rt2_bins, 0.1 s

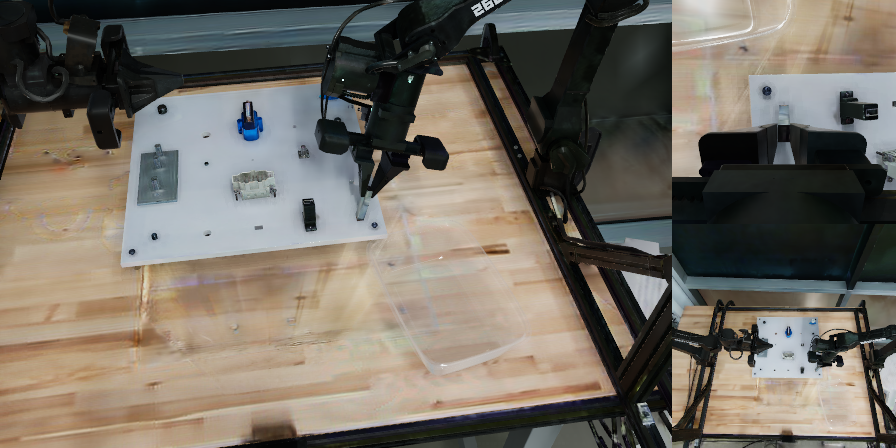R 299 34 74, 28 23 -93, 96 -3 28, 10. Camera 432 715 759, -8 -67 -74, -99 13 0

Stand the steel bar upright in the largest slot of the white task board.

0 128 128 127 127 128 127 255
